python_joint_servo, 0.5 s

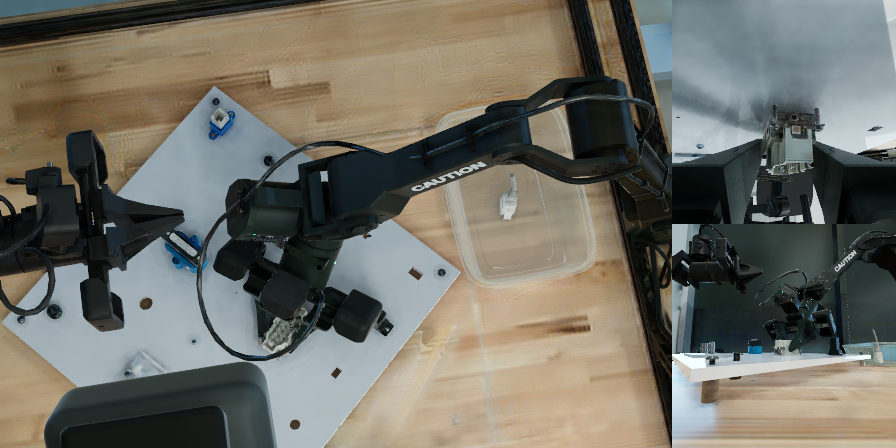R joints -3 118 74 -18 -37 -47, 462 81 47, 40 58 -71, -81 58 1, 34. Camera 432 325 1271, -4 -29 -96, -99 14 0
arm.servo_j([-0.046, 2.052, 1.292, -0.318, -0.641, -0.827])
arm.gripper.move(0.034)

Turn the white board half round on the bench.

arm.servo_j([-0.140, 2.171, 1.541, -0.843, -0.792, -1.441])
arm.gripper.move(0.000)
